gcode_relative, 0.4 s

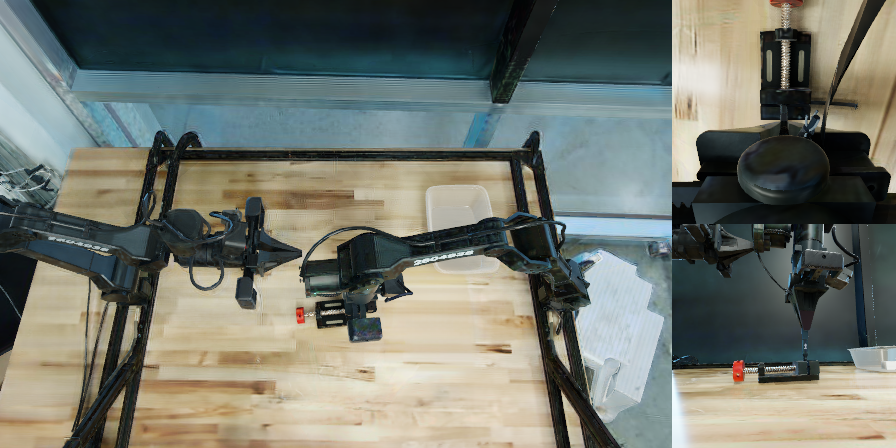R 433 37 101, 5 -1 -100, 12 -99 2, 7. Camera 458 297 1027, 2 -42 -91, -100 -2 -1

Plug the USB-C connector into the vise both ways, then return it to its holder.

G91 G1 X1.1 Y-0.6 Z11.2 A-0.1 B0.0 C0.0 S0.0
